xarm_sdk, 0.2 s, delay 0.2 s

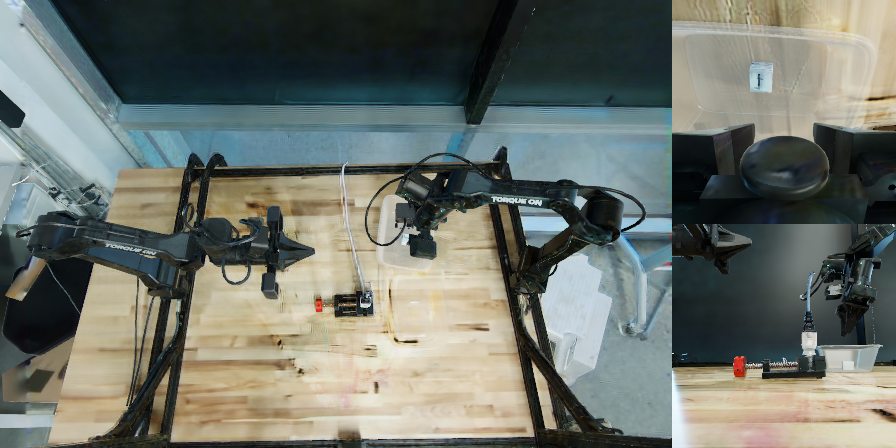R 297 -110 104, 28 1 -96, 9 100 4, 49. Camera 479 300 1034, 1 -43 -90, -100 1 -1
arm.set_servo_cartesian([296.9, -110.1, 104.2, 177.7, 16.2, 174.4])
arm.set_gripper_position(527)

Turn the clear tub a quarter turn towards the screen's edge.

arm.set_servo_cartesian([293.7, -122.0, 97.4, 178.8, 8.8, 174.0])
arm.set_gripper_position(530)
